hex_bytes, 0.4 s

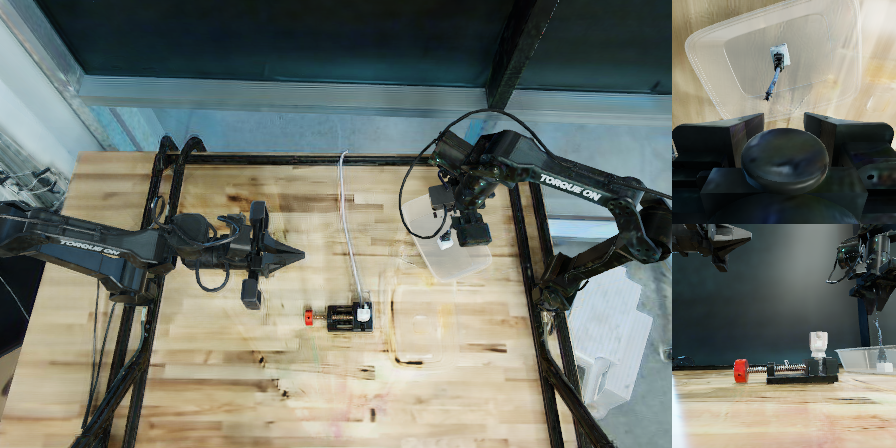R 247 876 425, -14 99 -1, 12 0 -99, 36. Camera 1040, 0 91 42, 100 0 0

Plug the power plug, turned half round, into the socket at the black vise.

8617BB8307FB8B77FD905
